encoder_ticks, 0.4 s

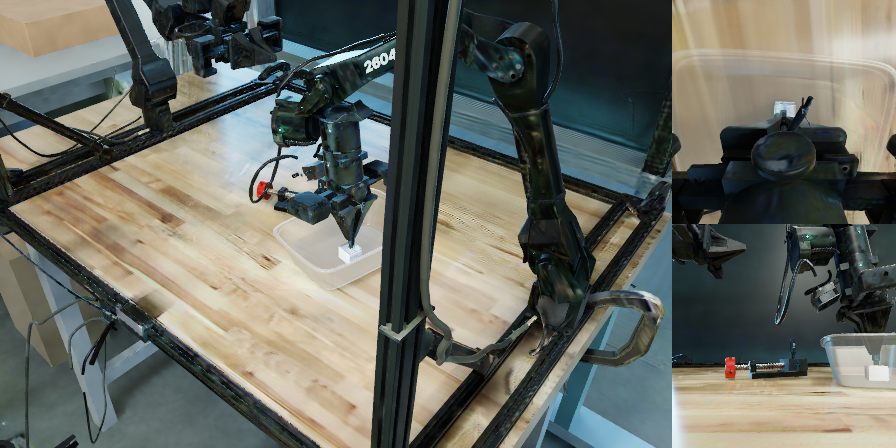R joints 11 111 80 -67 -3 19, 311 72 53, -15 3 -99, 14 99 1, 6. Camera -154 655 601, 53 -62 -58, -76 -65 0
2175,3315,2954,1291,2012,2261,6

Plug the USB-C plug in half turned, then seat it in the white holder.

2176,3319,2939,1308,2014,2261,0
